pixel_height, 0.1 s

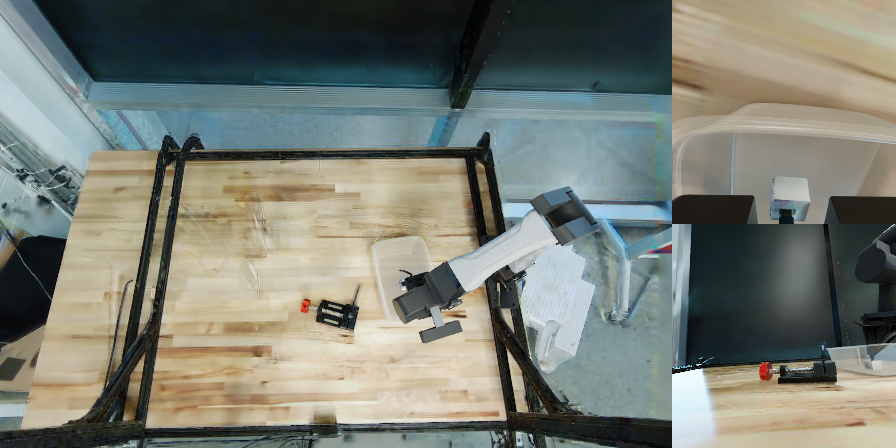R 199 1017 281, -8 98 18, -95 -2 -30, 8. Camera 1067, 1 92 39, 100 -1 0

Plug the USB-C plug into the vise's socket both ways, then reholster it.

R410281040502500496492
